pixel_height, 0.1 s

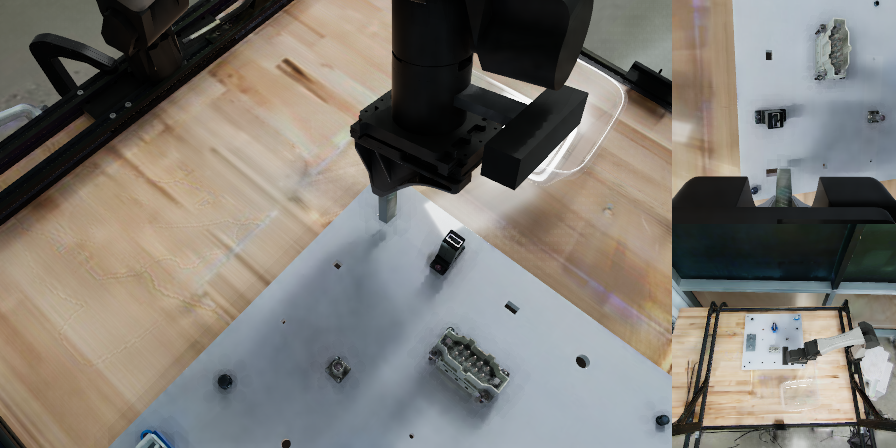R 42 446 269, 6 95 -31, -67 -19 -72, 13. Camera 537, -1 89 45, 100 1 0

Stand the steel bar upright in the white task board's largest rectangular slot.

R386179086501501500487
